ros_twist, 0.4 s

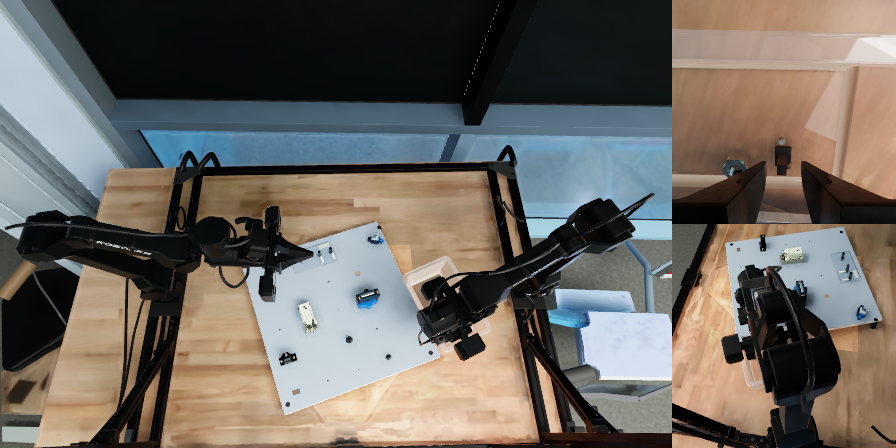R 220 96 28, 6 1 -100, -42 91 -1, 25. Camera 482 327 1047, 0 -44 -90, -100 1 0

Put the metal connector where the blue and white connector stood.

twist: {linear: {x: -0.001, y: 0.000, z: -0.012}, angular: {x: 0.00, y: -0.01, z: -0.01}}
gripper: {position: 0.000}
